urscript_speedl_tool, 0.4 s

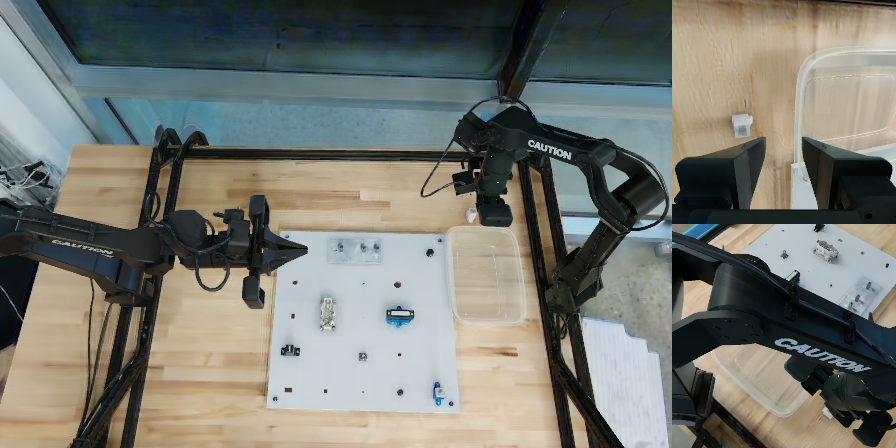R 325 969 465, 0 95 -30, -3 -30 -95, 32. Camera 1052, 0 91 41, 100 0 0

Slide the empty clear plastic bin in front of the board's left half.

speedl(in_tool([0.000, 0.017, 0.012, -0.14, -0.01, 0.01]), a=5)
rq_move(149)
